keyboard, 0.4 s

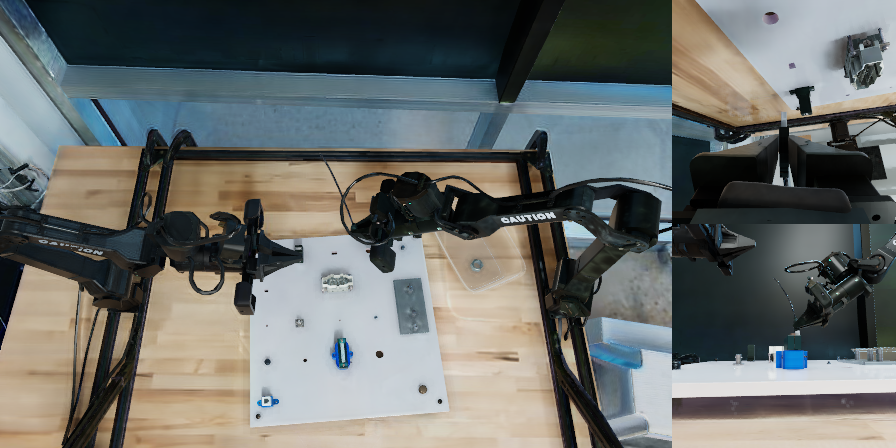R 46 922 423, -82 56 9, -18 -10 -98, 7. Camera 1044, 0 90 43, 100 -1 0

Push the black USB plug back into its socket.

> a38 r3 s6 i3 q7 j5 x7
